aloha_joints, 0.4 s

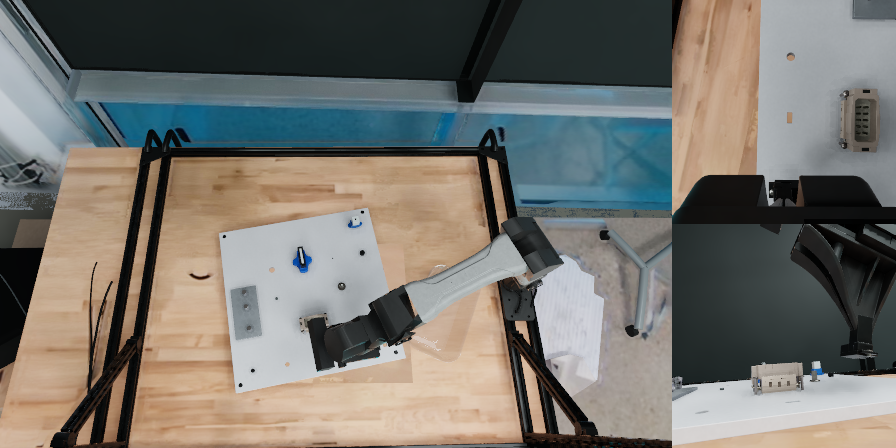R joints 24 114 92 -46 4 11, 393 173 92, 38 10 -92, 22 -98 -2, 1. Camera 462 314 1072, -2 -40 -92, -100 1 2
[0.419, 1.982, 1.601, -0.795, 0.064, 0.193, 0.02]

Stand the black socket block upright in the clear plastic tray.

[0.489, 1.497, 1.162, -0.890, 0.106, 0.274, 0.00]
